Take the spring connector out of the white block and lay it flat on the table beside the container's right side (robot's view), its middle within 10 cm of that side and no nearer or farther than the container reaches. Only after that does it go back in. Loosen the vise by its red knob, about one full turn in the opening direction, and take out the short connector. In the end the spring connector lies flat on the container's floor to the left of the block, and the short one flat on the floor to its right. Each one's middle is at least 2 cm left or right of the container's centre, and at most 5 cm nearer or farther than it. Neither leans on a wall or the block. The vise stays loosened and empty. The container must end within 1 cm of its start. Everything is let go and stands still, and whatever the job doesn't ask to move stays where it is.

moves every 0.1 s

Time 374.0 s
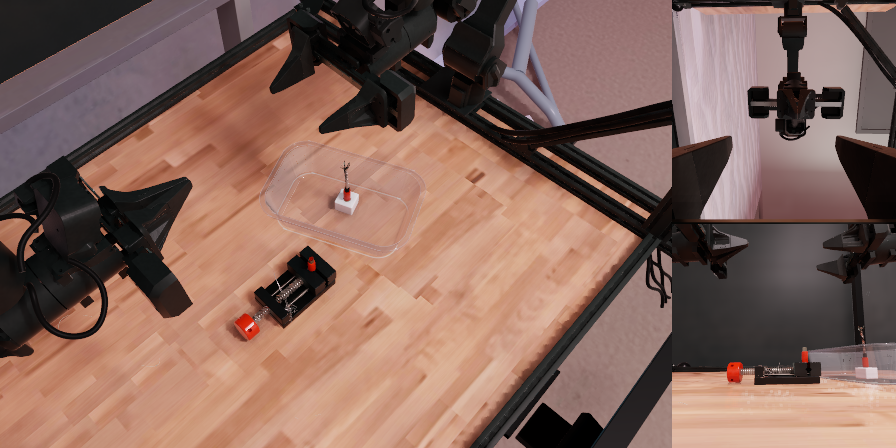C556 R487620368428511432568499427080

R505509504504498498460
R509518508507496495460
R517533515513491491468
R523544520518488488487
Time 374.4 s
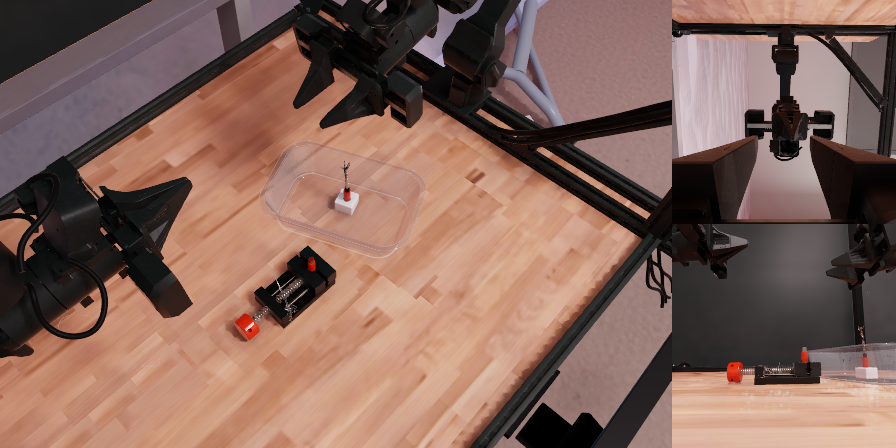C556 R492629373435526429574501432039

R527550524521487486500
R528553525521487485500
R526553523520487485500
R523554520519487486500
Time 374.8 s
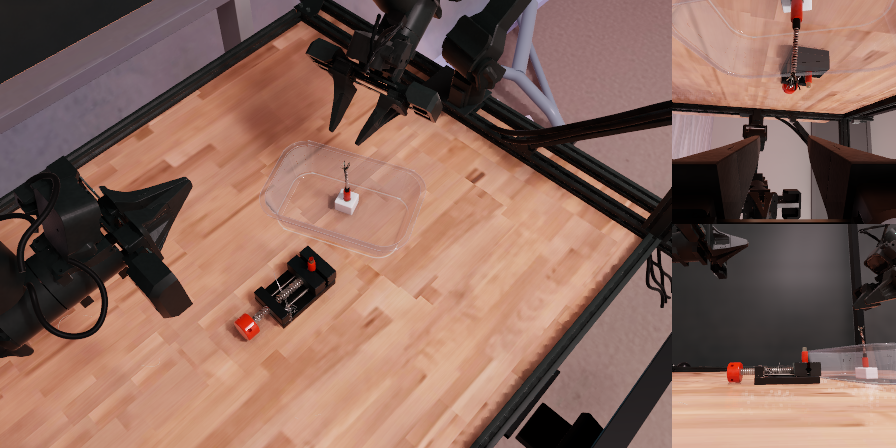C556 R503649383456557431585502447037

R513550511515490489500
R505547503512492492500
R500536498507495494500
R499526497505497496500
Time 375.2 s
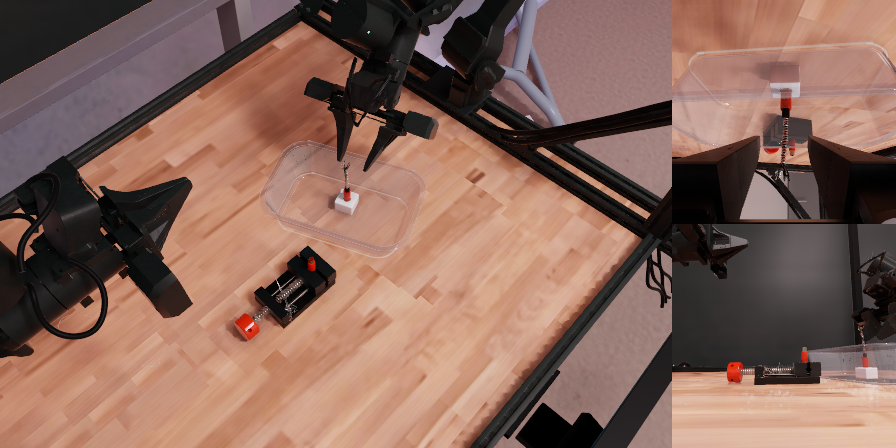C556 R505666385469571437590500456037

R499513498502498498500
R500504499
hold
hold
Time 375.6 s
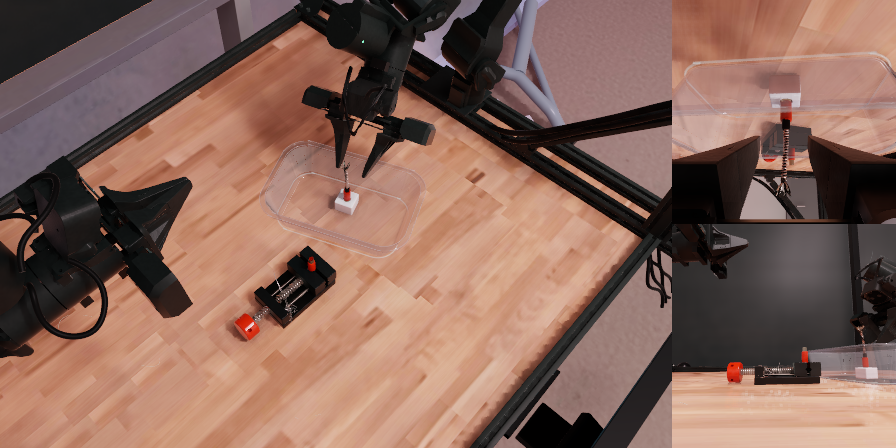C556 R504667385470572437590500457037

hold
hold
R499505495500500500488
R497509491500500500488
R496512489500500500492
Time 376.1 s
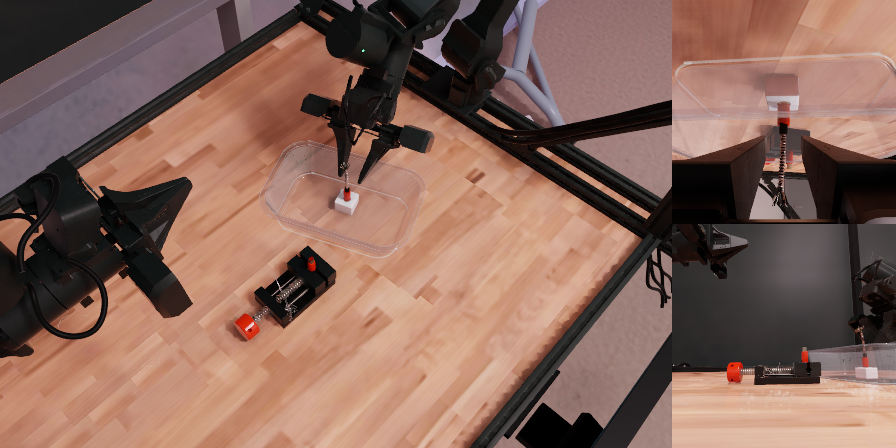C556 R504670382471572437591500458026

R496512490
R497510492
R497507494
R499504497
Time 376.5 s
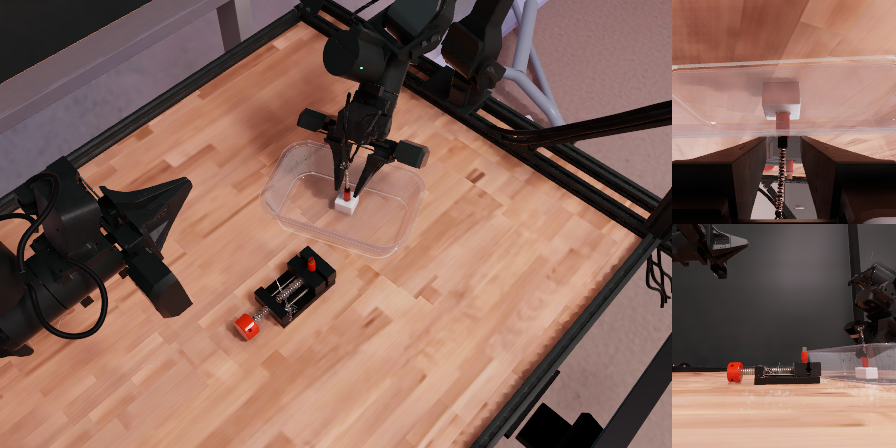C556 R503673379471572437591500457025

hold
hold
hold
R500501501500501500475
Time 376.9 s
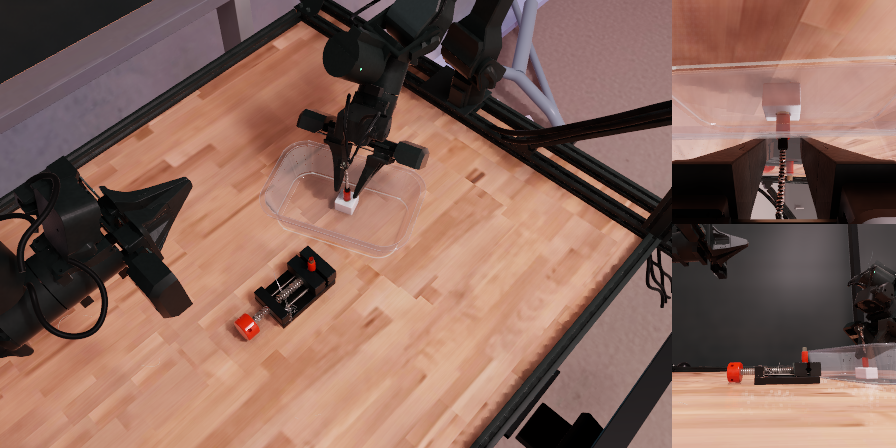C556 R503673379470572437590500457019

R500500500500500500475
R500500500500500500487
R499499500500500500491
R500500500500500500491
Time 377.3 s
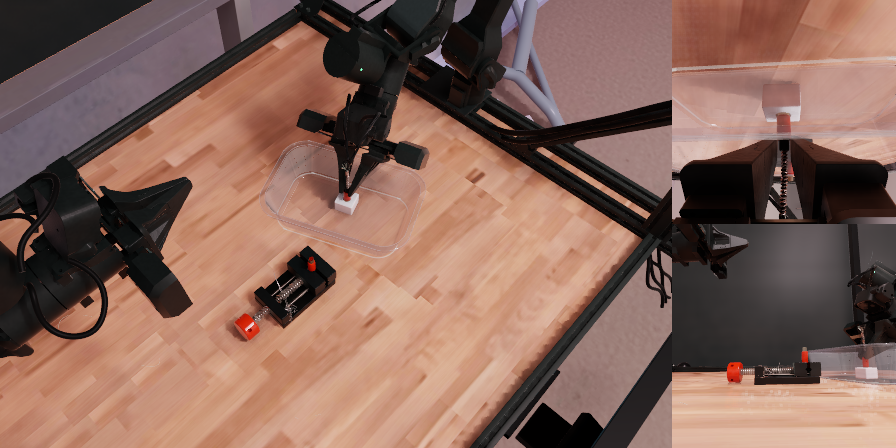C556 R503674379470572438590500457010

R500499500500500501491
R500492500
R499484500
R500475500
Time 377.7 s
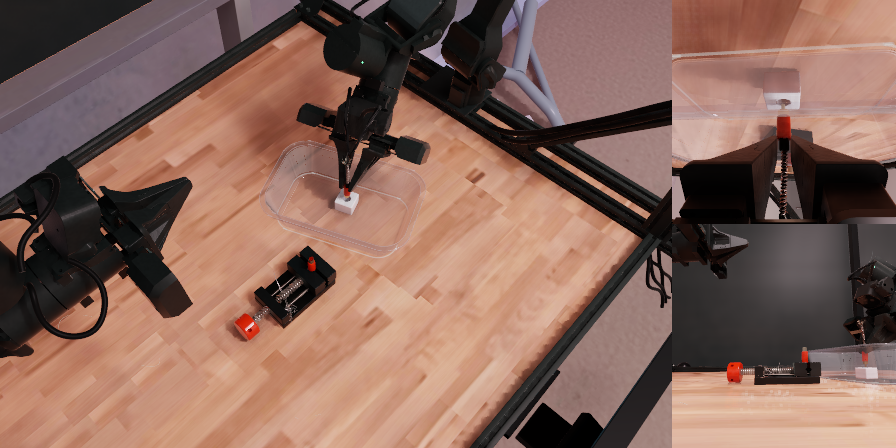C556 R503669379470572438590500457010

R501470500
R500472500
R500476500
R501488500
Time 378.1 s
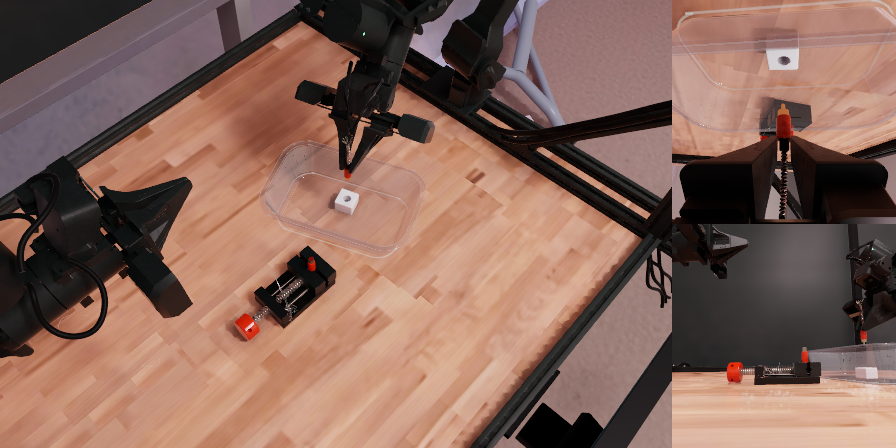C556 R503660379470572438590500457010

R500495500
hold
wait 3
R492499504504502497491
R484499509508503494491
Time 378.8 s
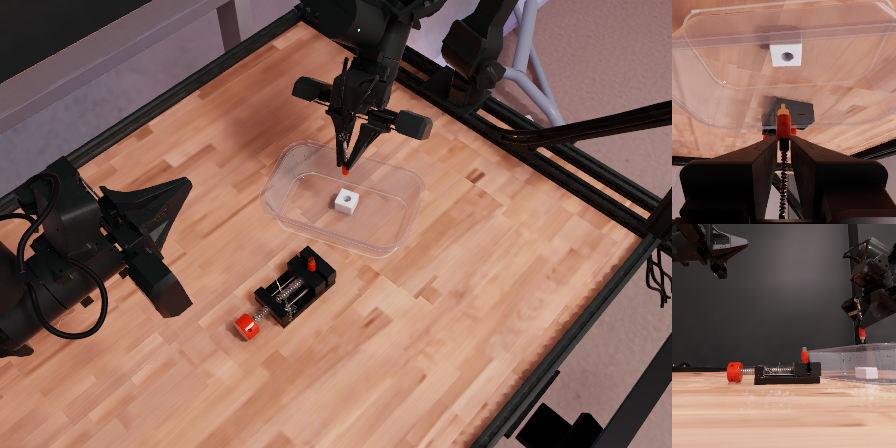C556 R501659380471575440589499455010

R471500518514506489491
R462500525518509485491
R456501529522511483491
R455503529523510482491
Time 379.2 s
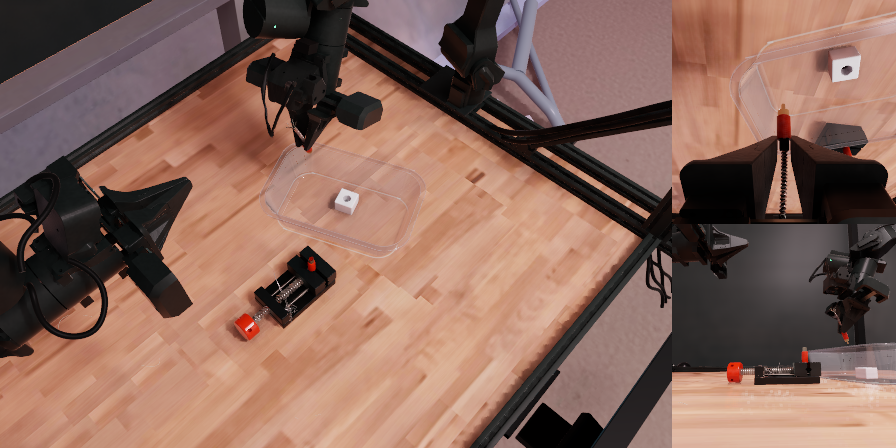C556 R486658390483592465582494444010

R454505530523510482491
R454507530523511481491
R461514527523511481491
R468521523523511482491
